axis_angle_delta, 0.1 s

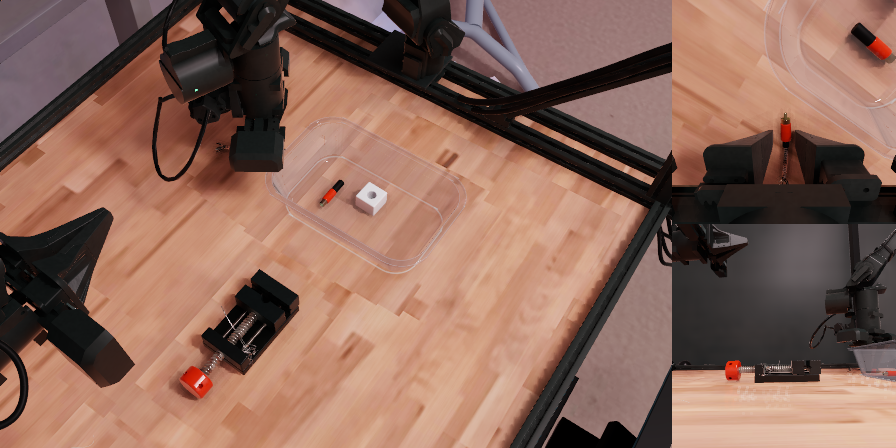R 238 -93 13, 0 0 -100, 82 57 0, 22. Camera 690 336 740, -46 -32 -83, -57 82 0

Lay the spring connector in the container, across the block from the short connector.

position: 0.0 0.0 0.0; gripper: 2.0
